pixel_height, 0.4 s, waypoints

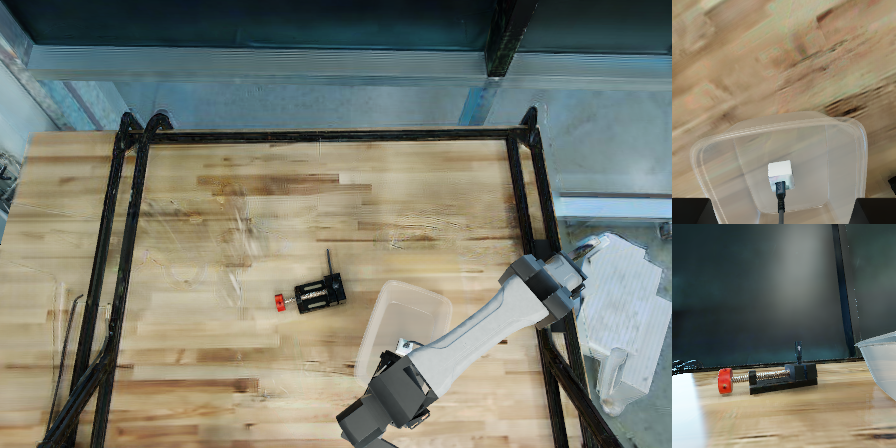R 115 949 142, 2 98 18, -88 -7 46, 26. Camera 1067, 0 92 40, 100 0 0

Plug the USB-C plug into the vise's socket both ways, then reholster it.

R401362128498501503500
